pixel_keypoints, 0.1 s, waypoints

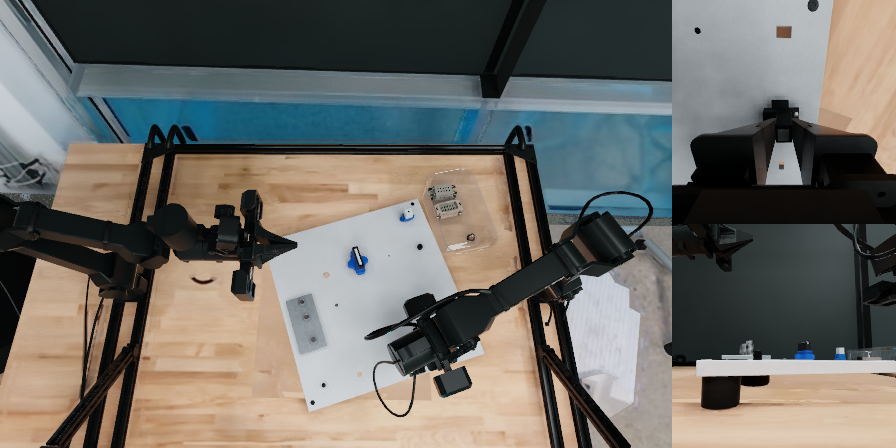R 190 254 947, 0 41 91, 32 86 -39, 13. Camera 1030, 0 -42 -91

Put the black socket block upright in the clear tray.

R610662447595673451600688456
